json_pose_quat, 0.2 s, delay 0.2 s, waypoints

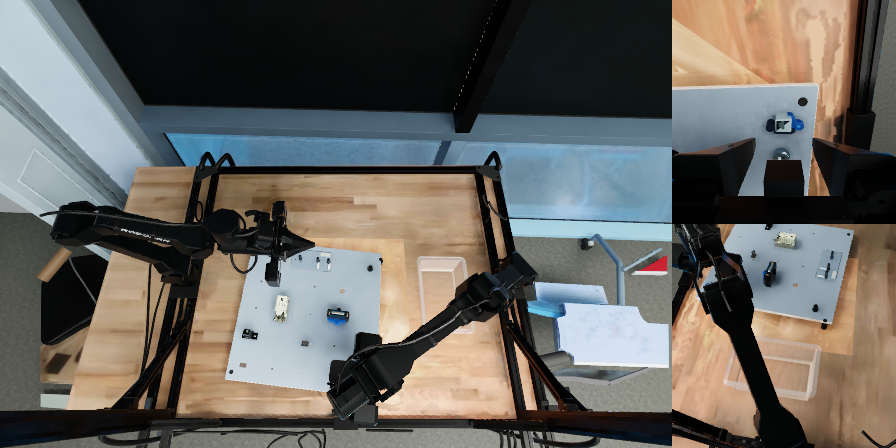R 419 272 72, 16 -2 -99, 10 100 0, 57. Camera 469 334 1036, 1 -44 -90, -100 -2 -1
{"arm": {"position": [0.419, 0.272, 0.072], "rotation": [0.079, 0.049, 0.996, -0.004], "gripper": 0.057}}

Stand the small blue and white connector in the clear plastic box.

{"arm": {"position": [0.414, 0.274, 0.071], "rotation": [0.071, 0.067, 0.995, -0.002], "gripper": 0.058}}
